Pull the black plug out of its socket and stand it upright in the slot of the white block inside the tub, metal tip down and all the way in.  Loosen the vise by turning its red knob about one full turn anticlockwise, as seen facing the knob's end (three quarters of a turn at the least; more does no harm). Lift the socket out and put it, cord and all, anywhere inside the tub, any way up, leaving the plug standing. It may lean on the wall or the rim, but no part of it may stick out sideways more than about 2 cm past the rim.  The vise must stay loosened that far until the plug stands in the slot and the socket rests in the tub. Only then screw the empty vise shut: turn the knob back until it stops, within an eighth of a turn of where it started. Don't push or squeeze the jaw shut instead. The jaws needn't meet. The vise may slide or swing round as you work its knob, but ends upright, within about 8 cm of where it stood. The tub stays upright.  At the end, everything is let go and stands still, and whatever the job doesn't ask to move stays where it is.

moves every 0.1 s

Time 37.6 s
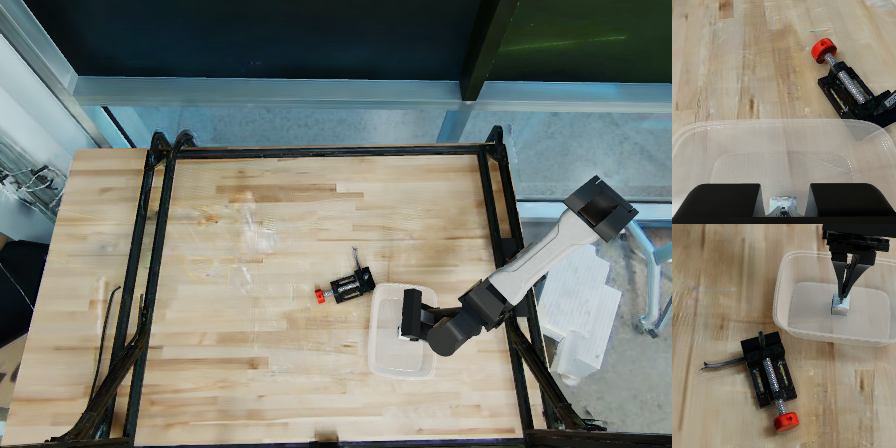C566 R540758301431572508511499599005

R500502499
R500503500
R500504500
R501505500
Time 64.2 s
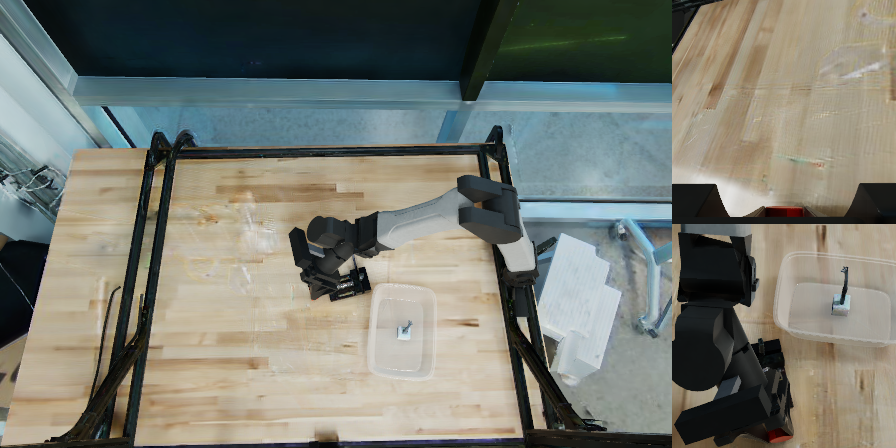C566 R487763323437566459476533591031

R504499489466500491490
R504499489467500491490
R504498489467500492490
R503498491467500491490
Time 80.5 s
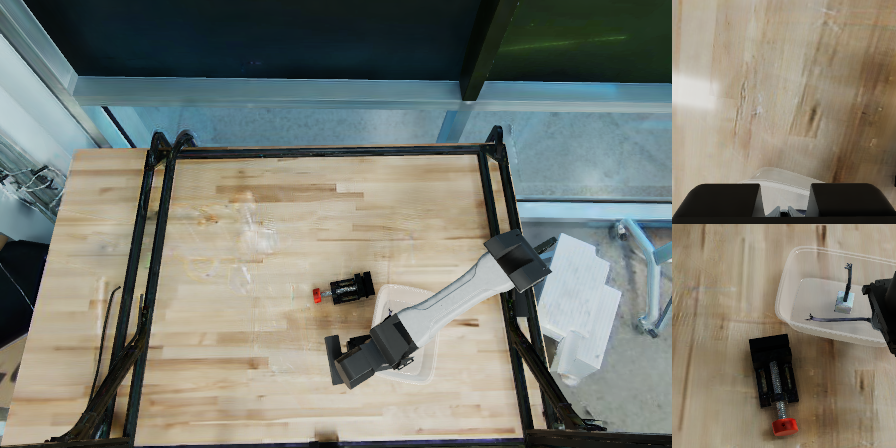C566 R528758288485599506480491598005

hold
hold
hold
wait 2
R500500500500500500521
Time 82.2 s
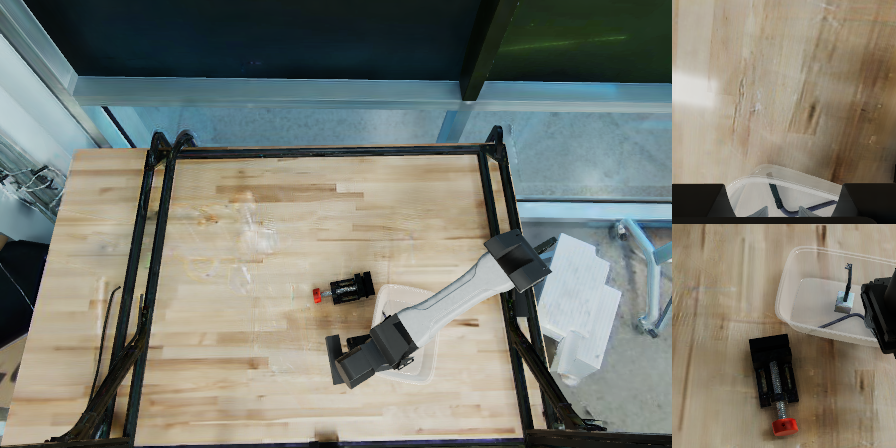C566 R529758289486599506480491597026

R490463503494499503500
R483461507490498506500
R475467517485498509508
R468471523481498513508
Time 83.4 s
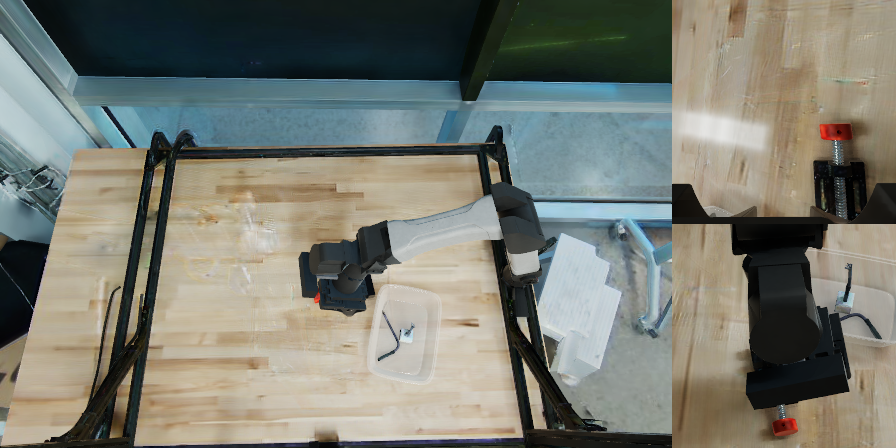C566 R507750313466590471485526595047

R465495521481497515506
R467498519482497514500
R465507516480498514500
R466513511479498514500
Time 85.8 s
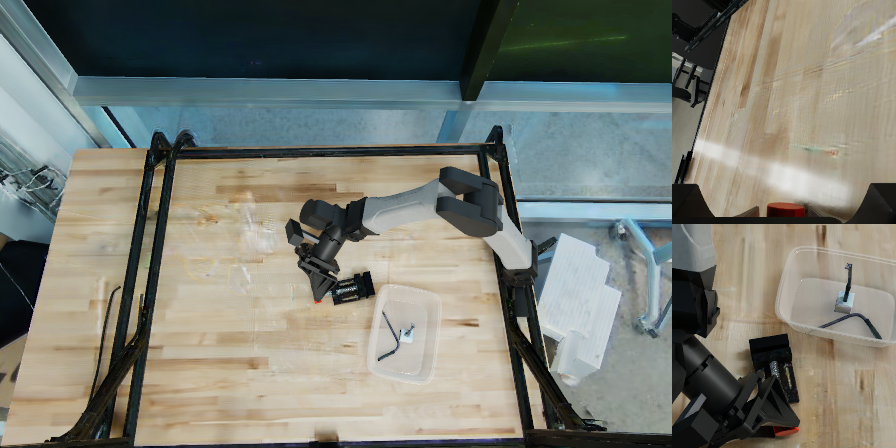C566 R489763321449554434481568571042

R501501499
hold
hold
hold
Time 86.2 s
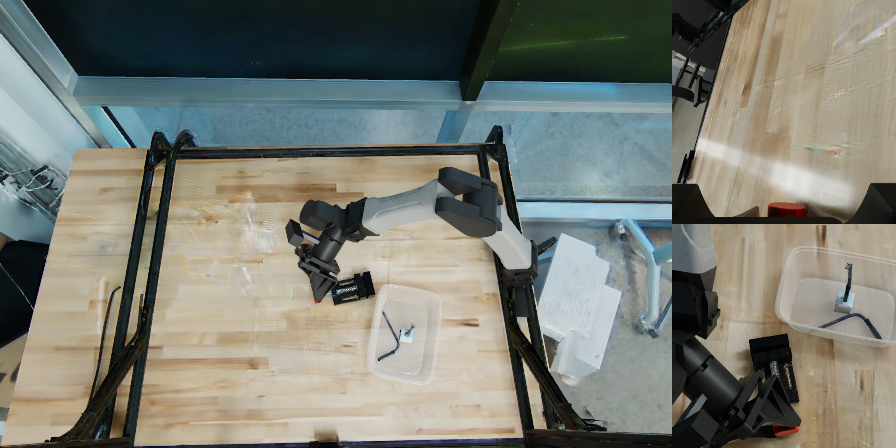C566 R489763320449554433481569570042

hold
hold
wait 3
R500501500500500499476
R500500500500500500476
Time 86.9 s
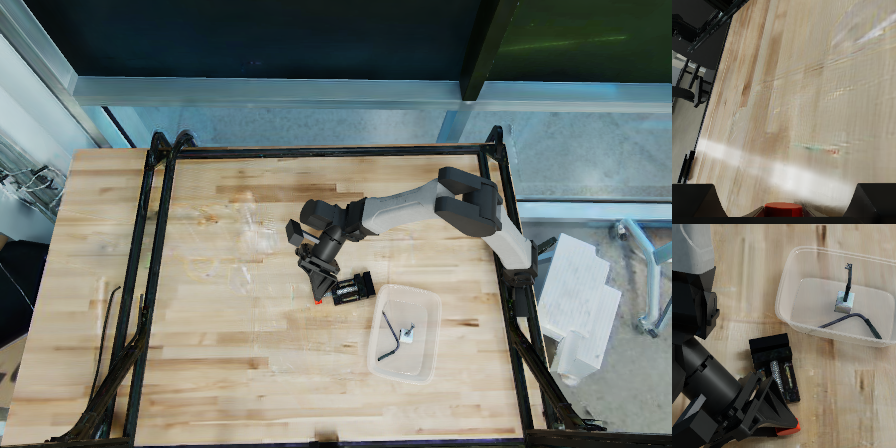C566 R489763321449553432481570569032

R500500500500500500486
R500500500501500500487
R500500500501500500487
R500500500501500500487
R500500501
R499500501503500501490
R499500502507500501490
R499501503511500502490
R499501506518501504490
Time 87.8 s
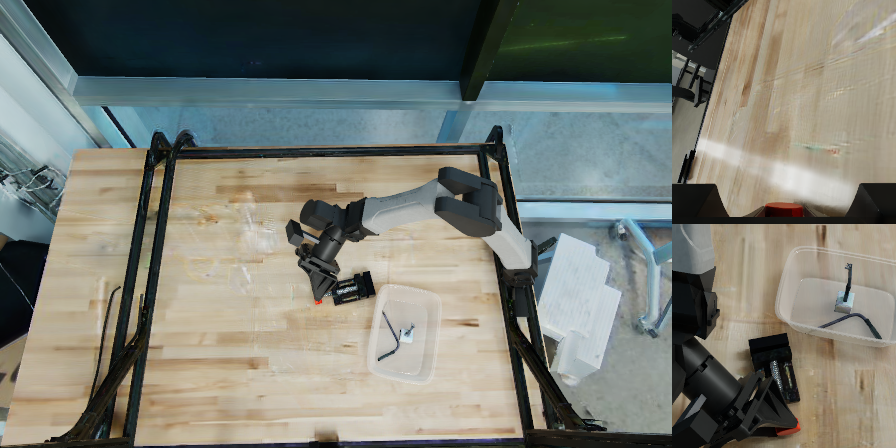C566 R489763321449553432481570569031

R498501507525501506490
R498500508530501508490
R497500508532502509490
R497500509533502509490
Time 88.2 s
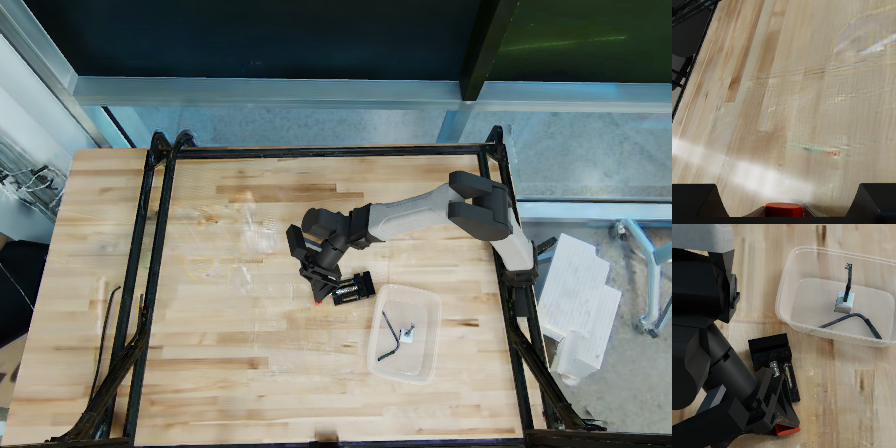C566 R489763320446563444477553582031

R497499509533502509490
R496499509533502509490
R496498510532502509490
R496498510532503509490
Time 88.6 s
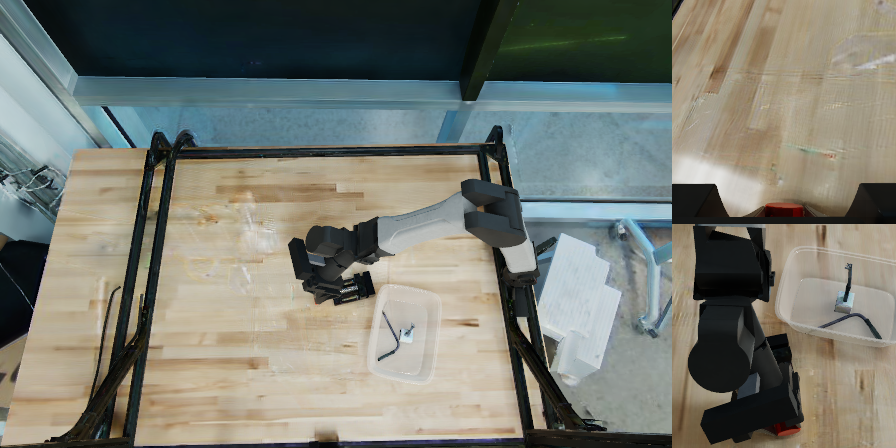C566 R489764320441573466473522594031

R496497510532503509490
R496497510532503510490
R497497510531503510490
R497496510531503510490
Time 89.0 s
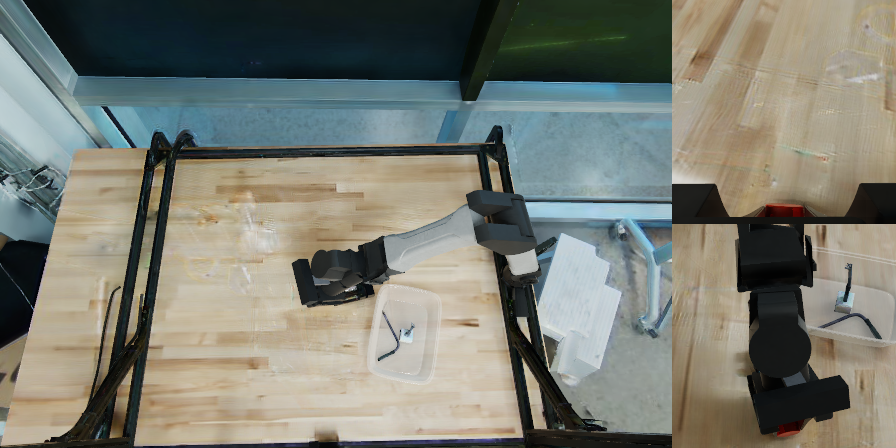C566 R489764320436575484472496596031

R498496510530503509490
R498496510530503509490
R499496509530502508490
R499496509530502508490
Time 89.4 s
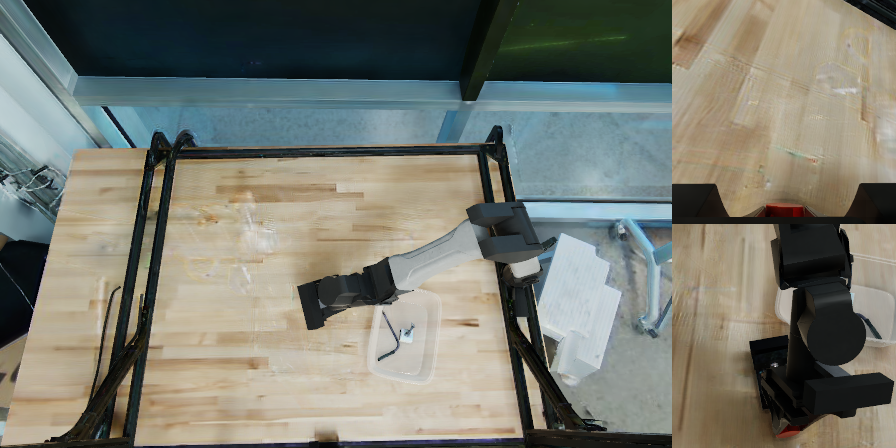C566 R489764320429570507474464590031

R499497508530502508490
R498496508530502509490
R498495508530502509490
R498495507529502510490
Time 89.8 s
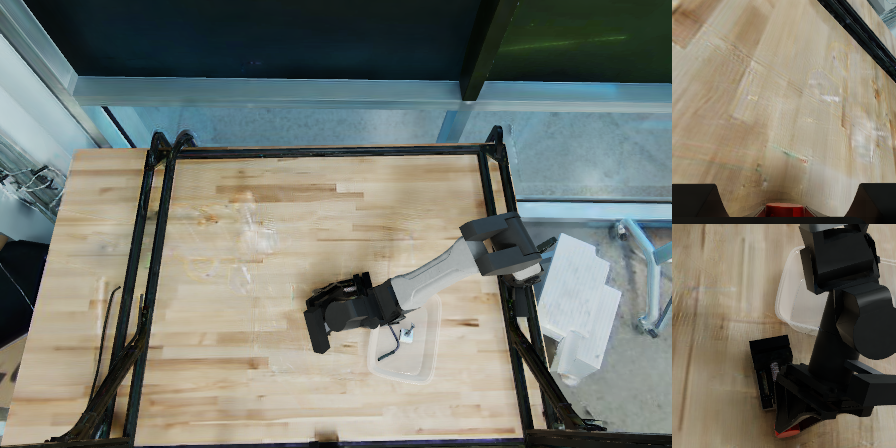C566 R489764320424560524477439576031

R498495506528503510490
R499495505525502509490
R499496504521502507490
R500497502514501505514
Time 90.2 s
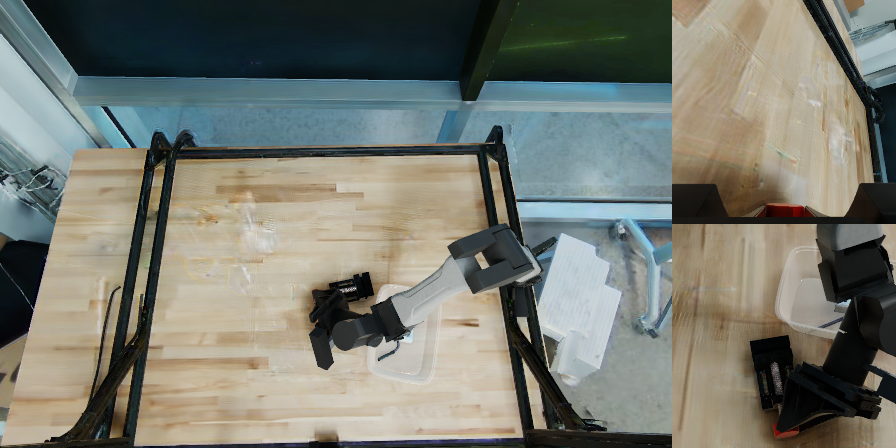C566 R489764321420547537481422559032

R500497502509501503511
R501498500501501501510
R503503496496500497500
R505501494489500495505
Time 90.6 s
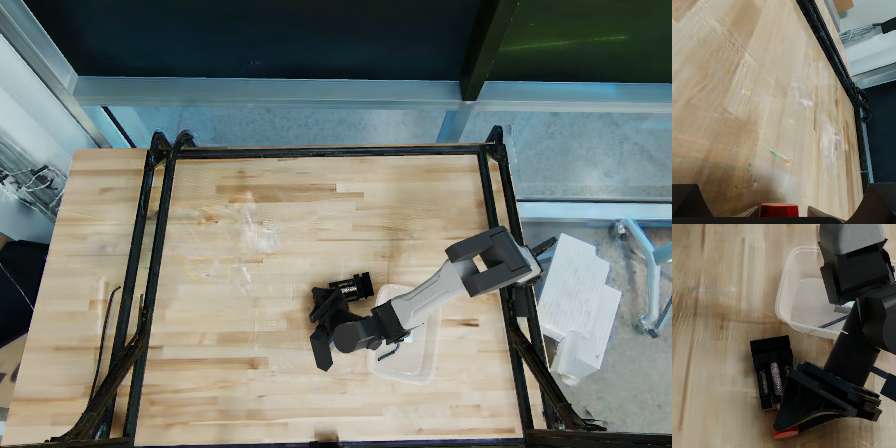C566 R489763321420544540484419556042

R505499492483500493505
R506496489476499492508
R505495487472498491505
R504493487469497491506
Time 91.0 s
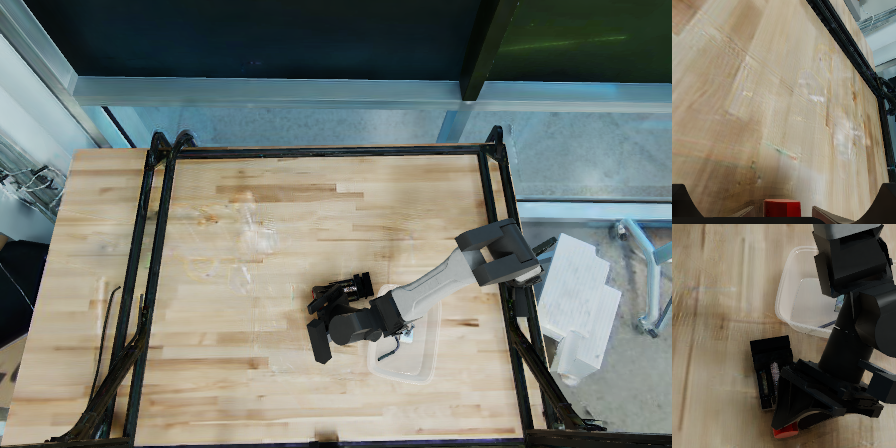C566 R490763320423556532479432570050

R502491487468497492500
R501489489468498492500
R500488489468498493500
R499487489468498494500
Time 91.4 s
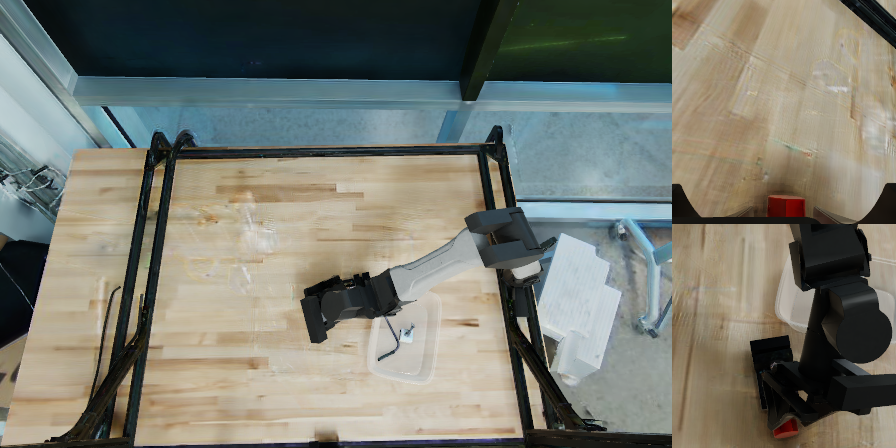C566 R490764321430570514474456586052

R499486489468498494500
R499485489468498495500
R498483489468498495500
R497481489468498496500
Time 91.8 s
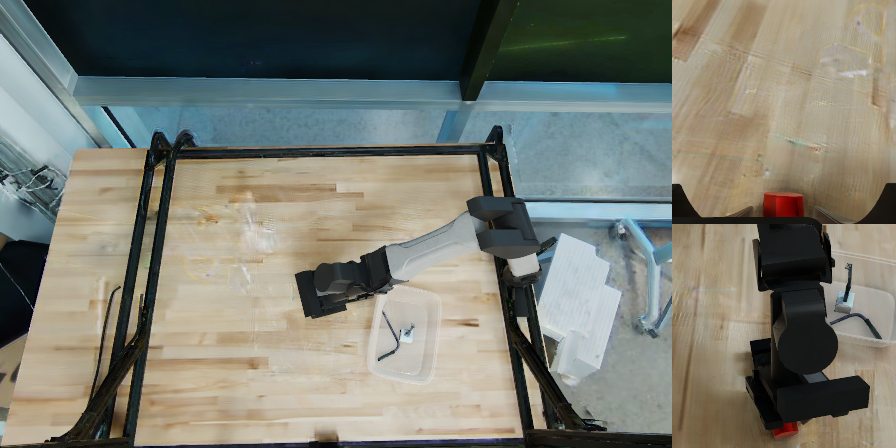C566 R491765322436577495473483595052

R497479489468498496500
R496479489468498496500
R497481490469498495500
R498484490469498495500
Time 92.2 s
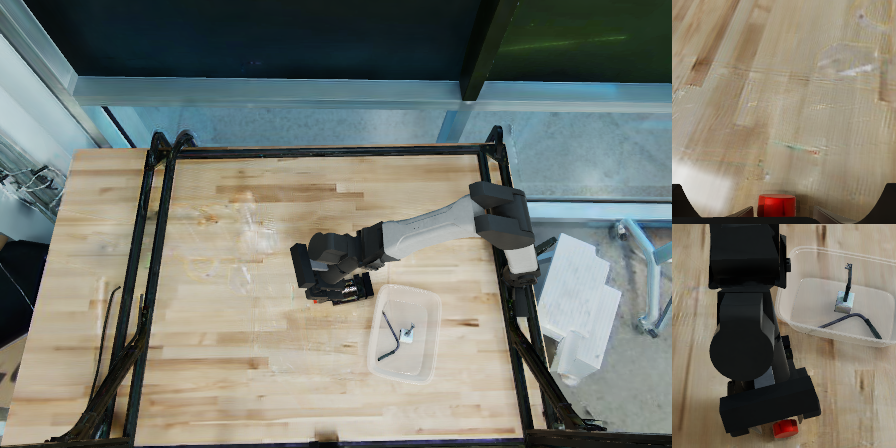C566 R489761323439575475474511596052

R499489490469498494500
R501495490469497492500
R502497490469497491500
R500495491469497492500
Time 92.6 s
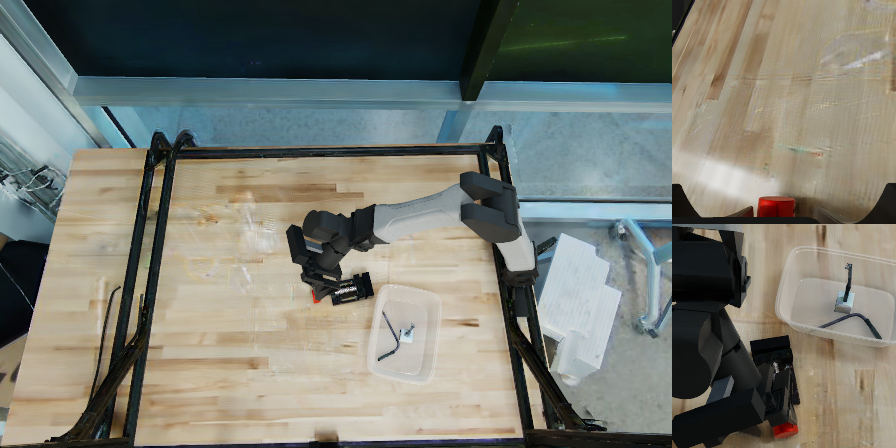C566 R489762324444570455476539589052

R500494491469498494500
R500494490471498495489
R499496489474498496489
R496493490481498498495
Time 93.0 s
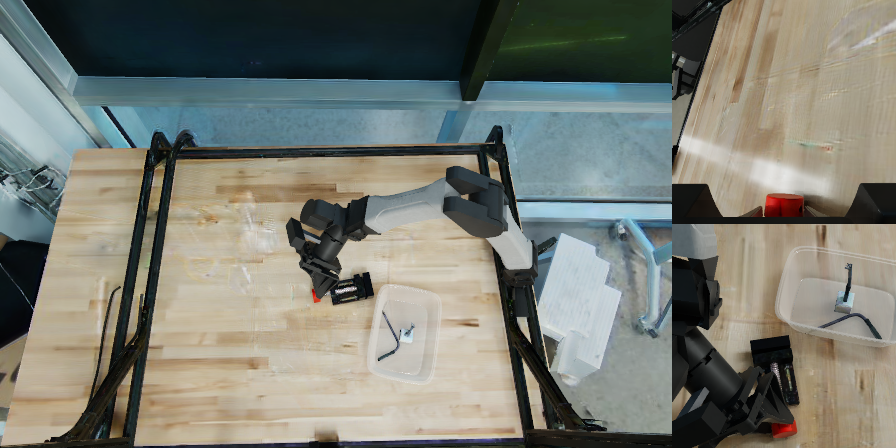C566 R490763322450560438480562576039

R495498495488500499505
R495496495491500500500
R495497494494500501500
R496499494495500501500
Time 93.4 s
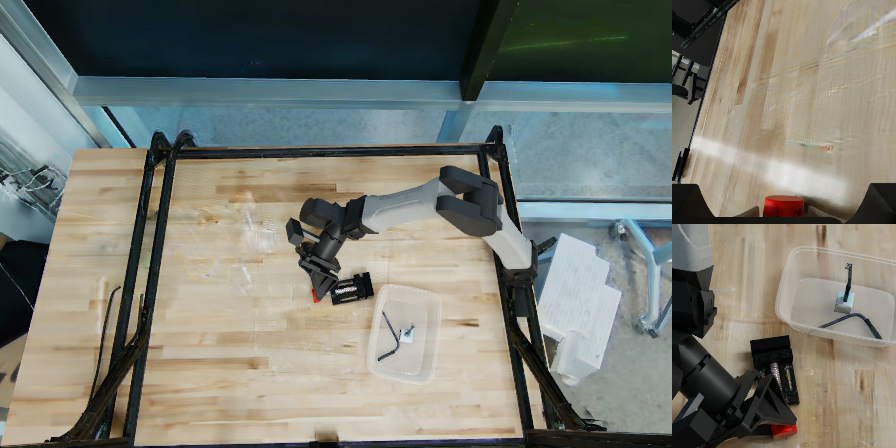C566 R490763322450556434481567571042

R497499495497500501500
R498499495
R500499495
R500500496
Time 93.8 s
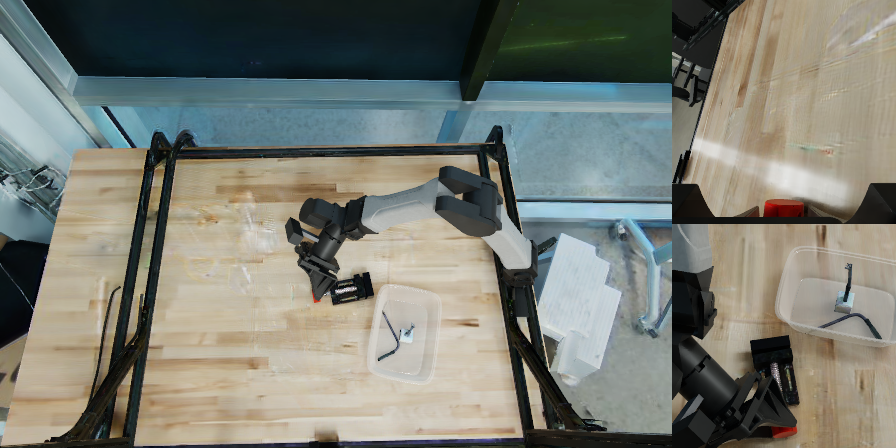C566 R489763322449555434481568571042

R500500496
R500499497
R500499497
R500500497
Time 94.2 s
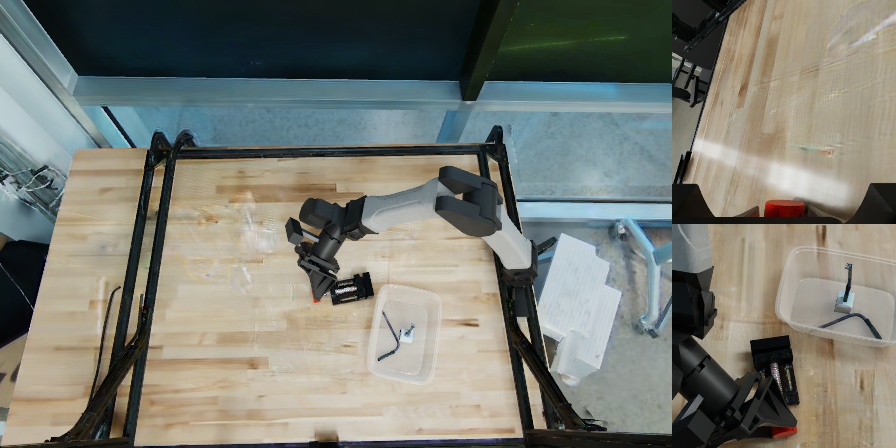C566 R489763322449555434481568571042

R501500498
R501500498
hold
hold
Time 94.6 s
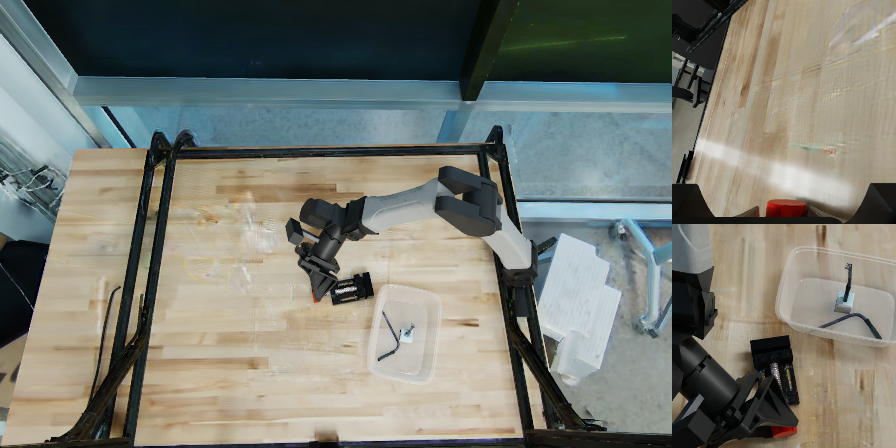C566 R489763321449554433481569570042

hold
hold
R500501500500500500476
R500500500500500500476
R500500500500500500485
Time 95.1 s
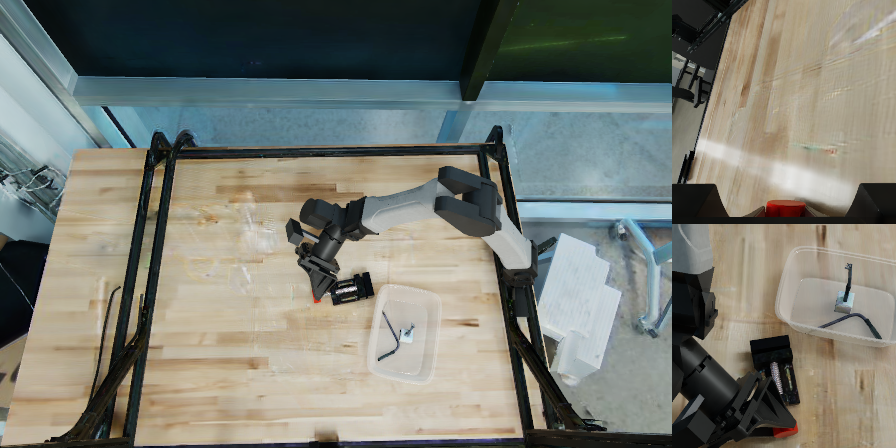C566 R489763321449554433481570569031

R499500500500499500487
R499500500500499500487
R499500500500500500487
R499500501502500500490
R499500502503500501490
R498500503507501502490
R498500504511501503490
R498501505518502505490
R498500505524502506490
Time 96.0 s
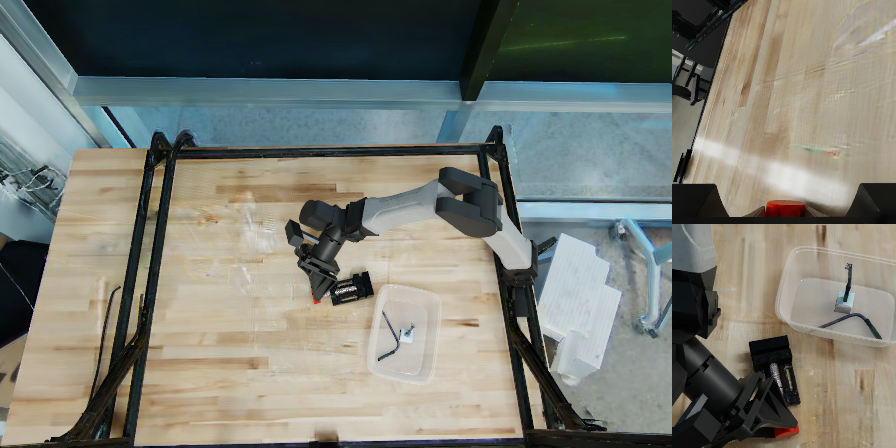C566 R489763321449556435479566572031

R499500507530503507490
R499500508532504507490
R500499510533504507490
R500499511532504507490
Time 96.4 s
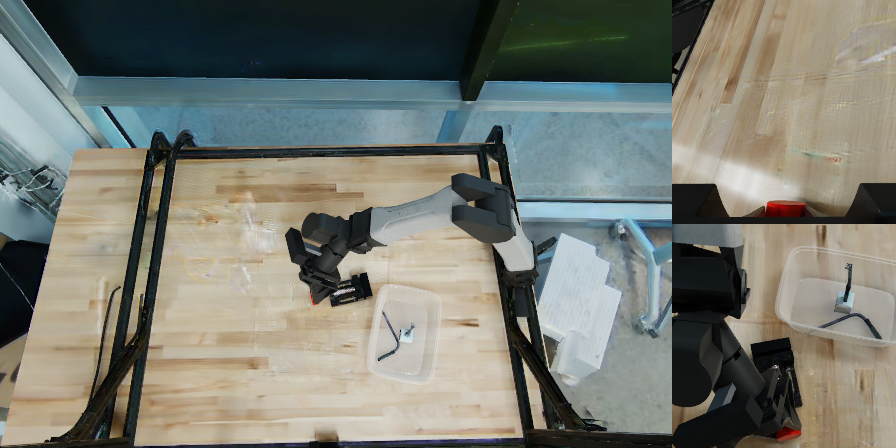C566 R488763320444567451475542587031

R501499512532504507490
R501498513532505507490
R501498513532505508490
R501497513532505508490
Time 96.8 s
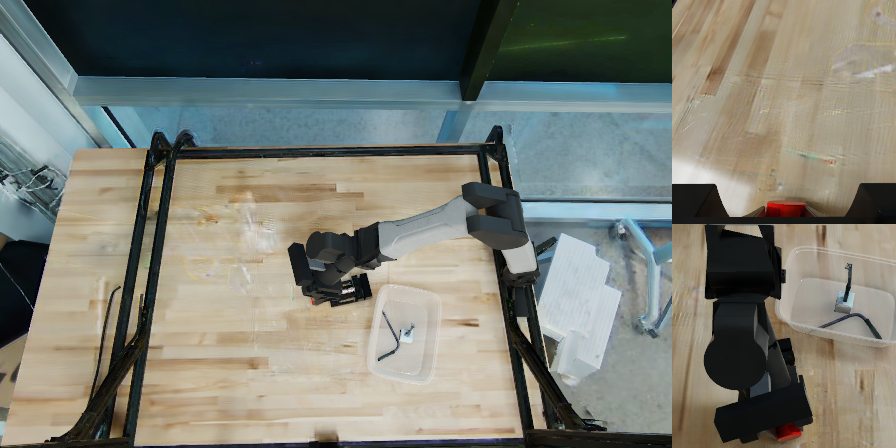C566 R488763320439573468473519594031

R501497513531504508490
R502497513531504507490
R502498512531504507490
R502498513531504507490
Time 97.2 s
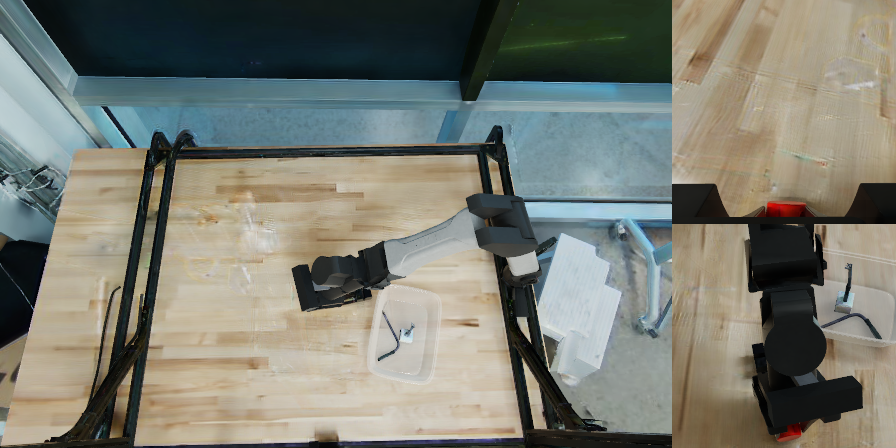C566 R488764319433574491473486595031

R503498513530504508490
R503497512530504508490
R503497512530504508490
R503497512530504508490
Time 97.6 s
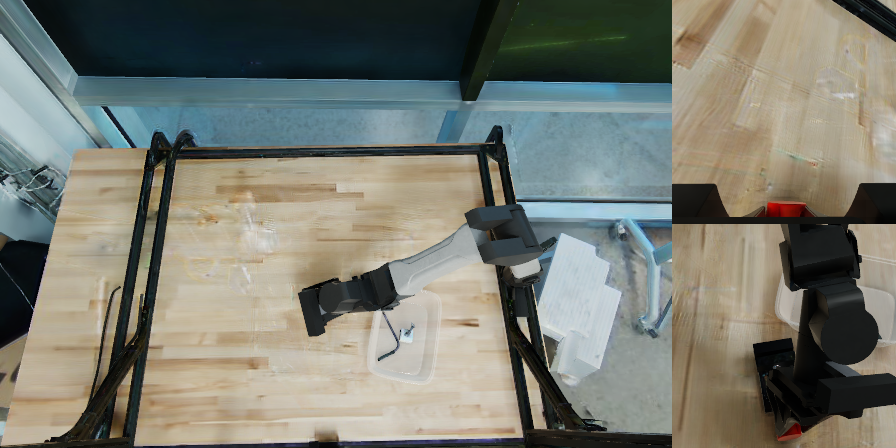C566 R488764319427568511474459587031

R502496512530504508490
R502496511529505508490
R502495511529505508490
R502495510528505509490
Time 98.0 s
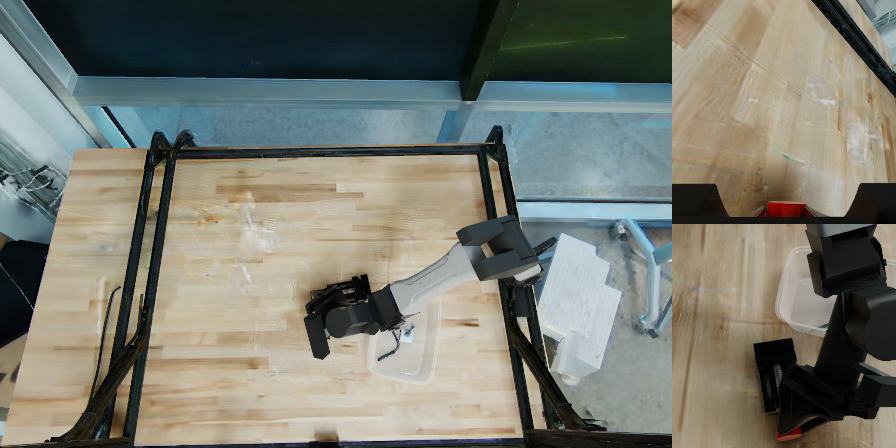C566 R488764319423558526477437575031

R503495509526504508490
R503496508523504507490
R504496507516503505514
R504497506510503504511
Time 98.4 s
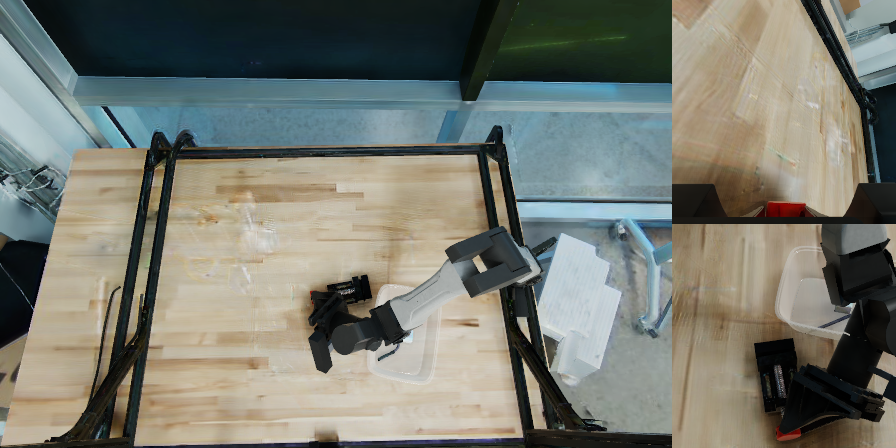C566 R488764320420546538482421558032

R504497504503502501510
R506502500497501498500
R506500499491501496505
R507499497485501493505
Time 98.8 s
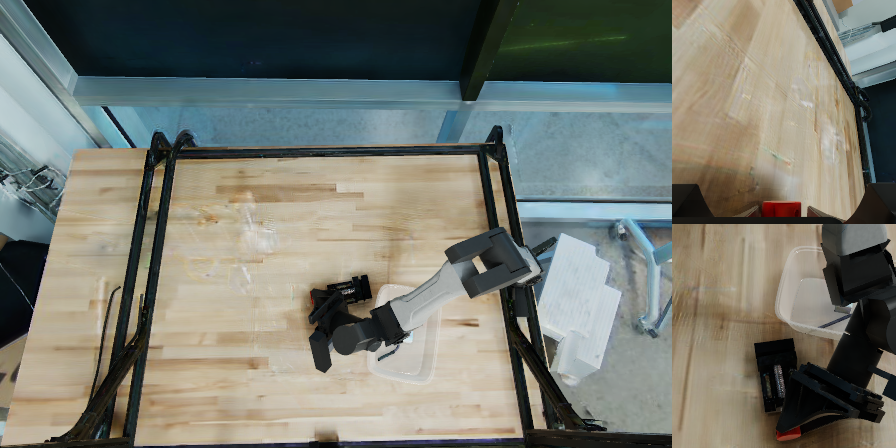C566 R488763320420544540485420558043

R507496495479501491508
R507495492474499490505
R506493492471499491507
R506491492470499492500
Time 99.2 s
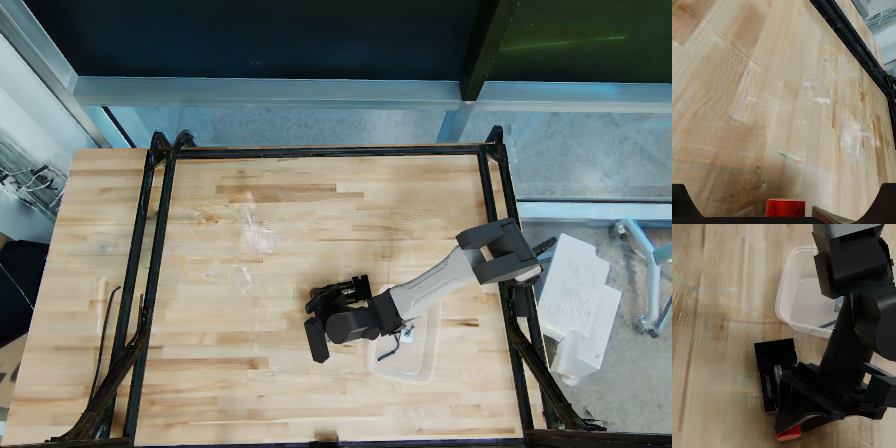C566 R489763319424559528478436574051

R505489493469499492500
R504488494469499493500
R502486495469499494500
R501484496469500494500
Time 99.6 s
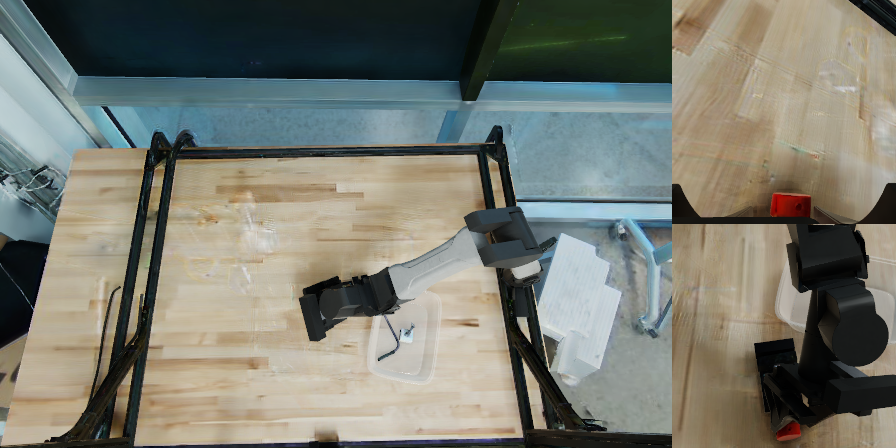C566 R490765319430570513474458587053

R499482496469500495500
R499481495469500495500
R499479495470500496500
R499479495470500496500
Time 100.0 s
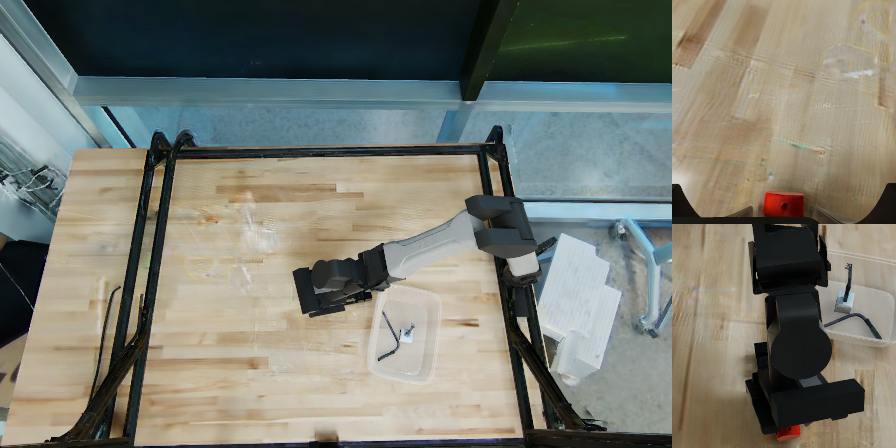C566 R490765321437577491473489596053

R499478495470500496500
R498478495470500496500
R499481496470500496500
R499485496470499495500
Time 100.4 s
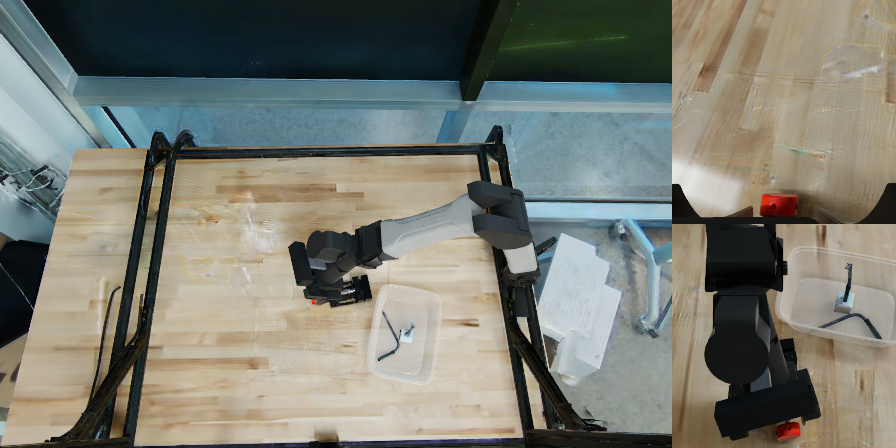C566 R489761322440574471474517595053

R501490496470499494500
R501494496470499493500
R502495495471499493500
R501494495471499493500
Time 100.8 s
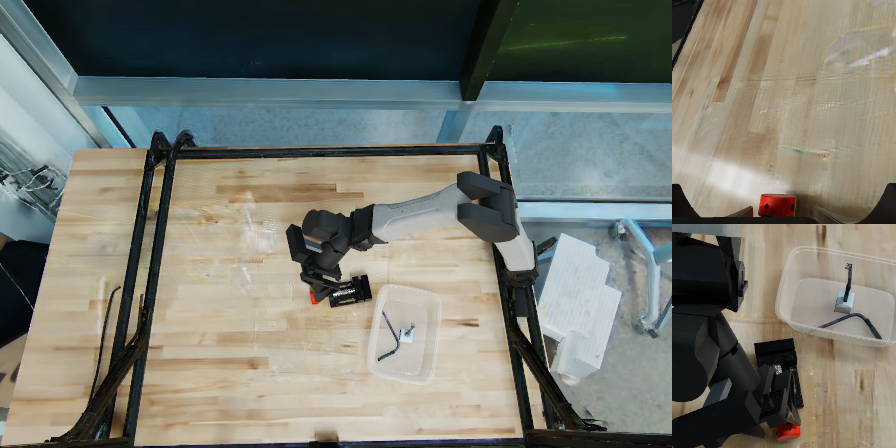C566 R489762323445567451476544587053

R500494494474499494489
R500495495476500495489
R500493495483500497495
R498497498489501498500
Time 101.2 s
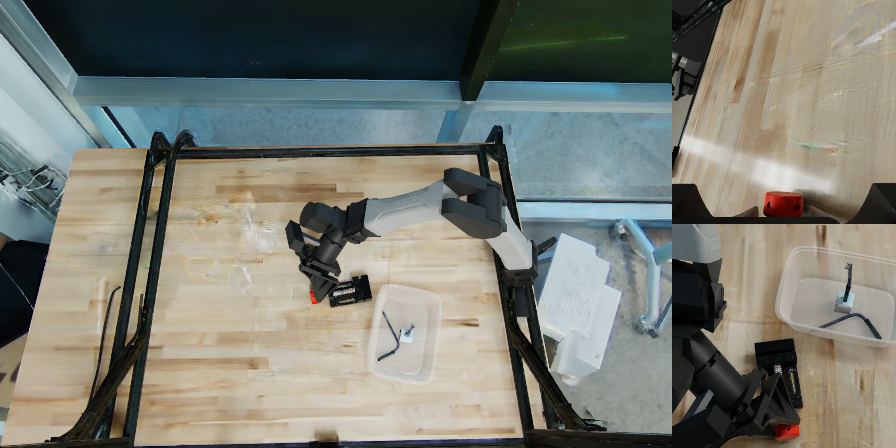C566 R490763321449560438479561576043

R497497499492501500500
R496497498494501501500
R496498499496501501500
R497498500
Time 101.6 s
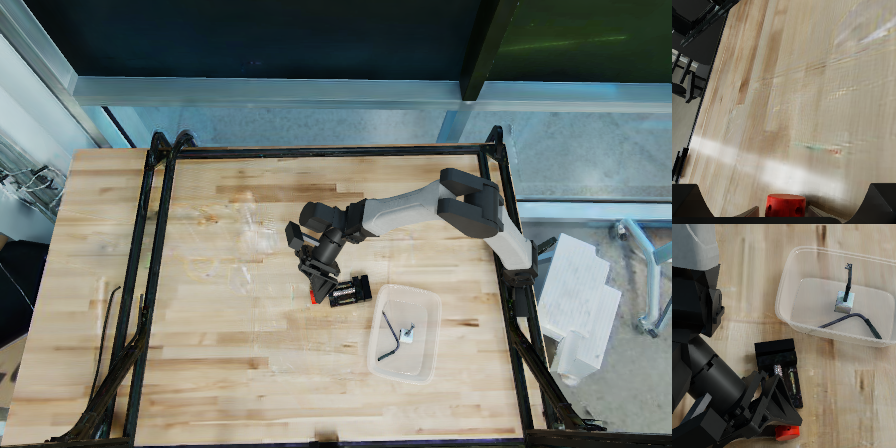C566 R490763320450556435480566572042

R498499501
R499498501
R499499501
R499499502
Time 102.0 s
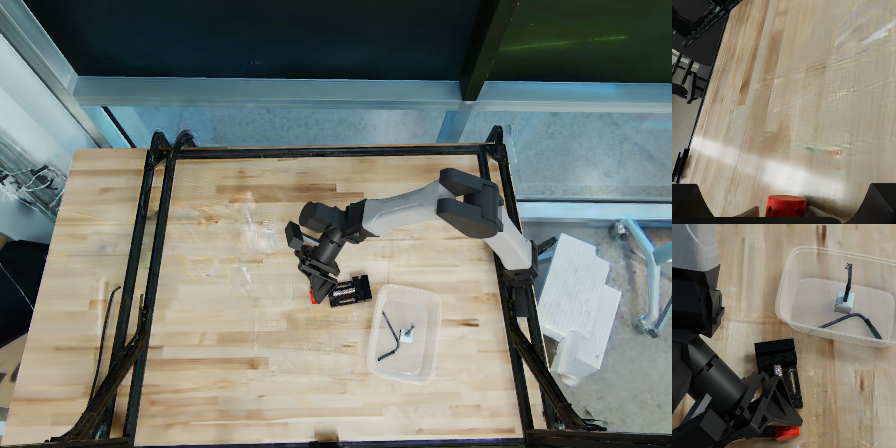C566 R489763320449556434480566572042

R499499501
hold
hold
hold
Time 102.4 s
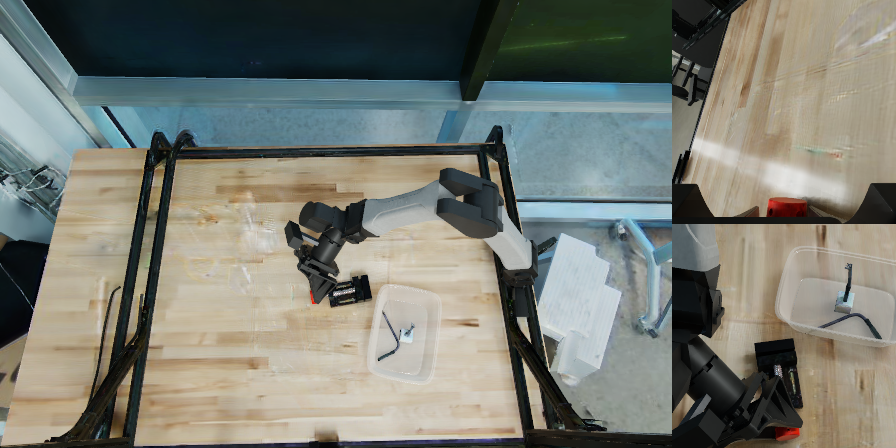C566 R489763320449555434480567572042

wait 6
R499499501
R499499501500501500500
R497498501
R496498501501502500500
